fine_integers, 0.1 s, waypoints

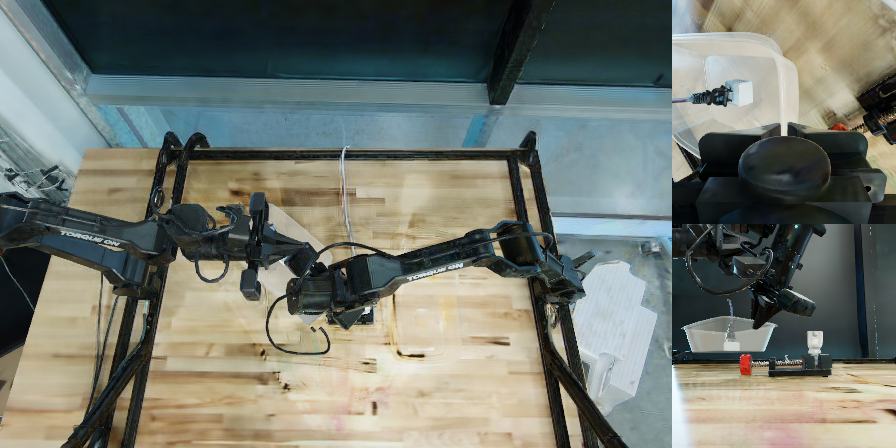R 526 13 100, 43 -38 -82, -61 54 -57, 5. Camera 458 309 999, 2 -43 -90, -100 -2 -2
52629,1299,9976,-11451,25350,-8022,533

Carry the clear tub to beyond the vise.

55676,4740,9161,-13046,24263,-7662,0
